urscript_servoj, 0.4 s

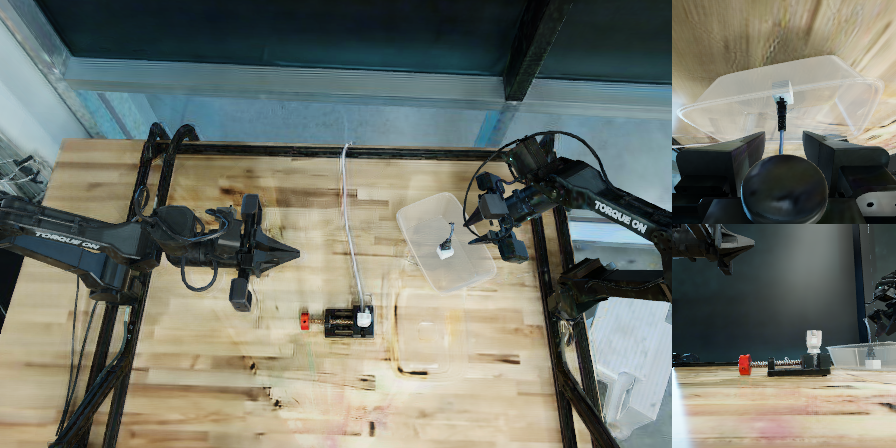R joints -58 67 36 -44 -36 -63, 200 -125 96, 62 14 -77, -20 98 1, 37. Camera 456 300 1024, 2 -42 -91, -100 -4 0
servoj([-1.0036, 1.1643, 0.6294, -0.7613, -0.6344, -1.1068])
rq_move(138)

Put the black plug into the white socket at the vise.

servoj([-0.9695, 1.1863, 0.5987, -0.6893, -0.6237, -1.0639])
rq_move(141)
